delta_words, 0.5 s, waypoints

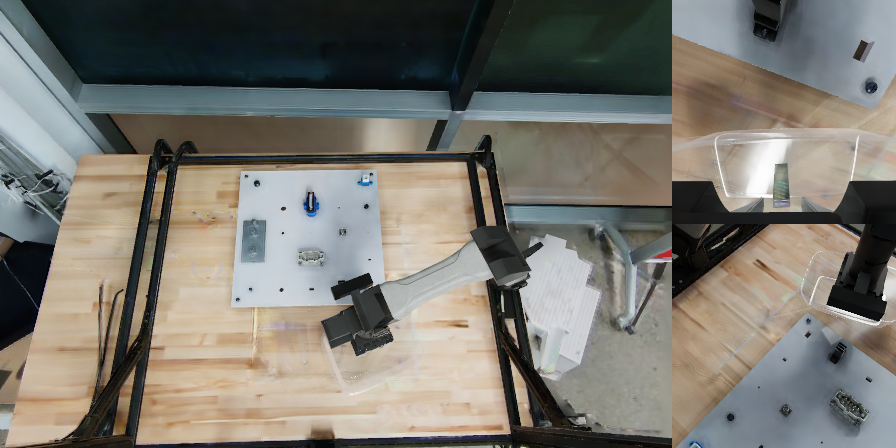R 102 1007 124, 2 100 1, 93 -2 37, 37. Camera 1065, 2 92 40, 100 -2 0

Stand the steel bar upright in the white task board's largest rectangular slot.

R left 1 down 7 away 1 tipaway 0 close 1
